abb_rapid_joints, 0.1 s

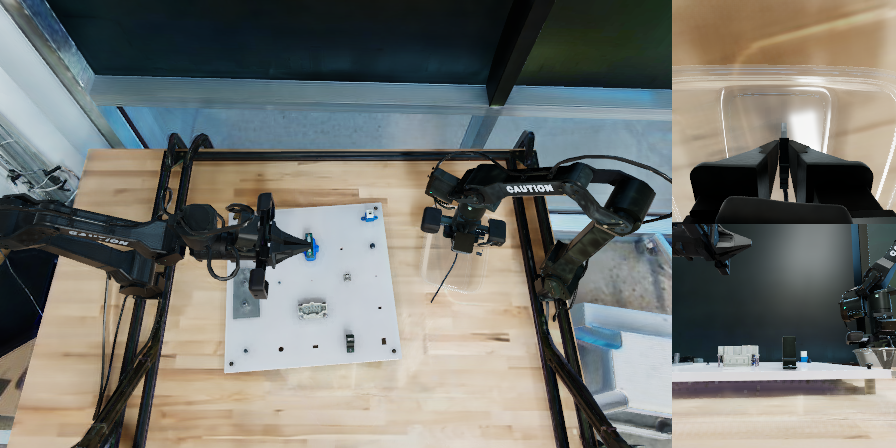R joints -36 92 45 -45 -5 -112, 194 -124 21, 0 10 -99, -97 24 2, 7. Camera 486 304 1036, 0 -42 -91, -100 1 0
MoveAbsJ [-35.9,91.5,44.8,-45.1,-4.9,-112.0], vmax, fine, tool0;
g_MoveTo 7.4;

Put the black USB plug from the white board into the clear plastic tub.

g_MoveTo 39.5;
